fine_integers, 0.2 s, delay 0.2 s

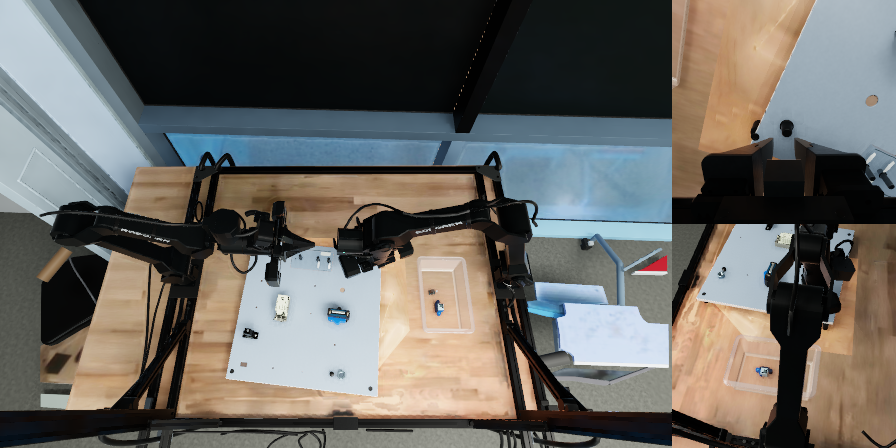R 380 -19 77, 3 -9 -100, 93 36 0, 20. Camera 469 334 1036, 1 -44 -90, -100 -2 -1
38029,-1874,7699,17274,25316,-814,2028

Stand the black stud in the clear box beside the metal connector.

38031,-1894,6381,17292,25339,-754,4162
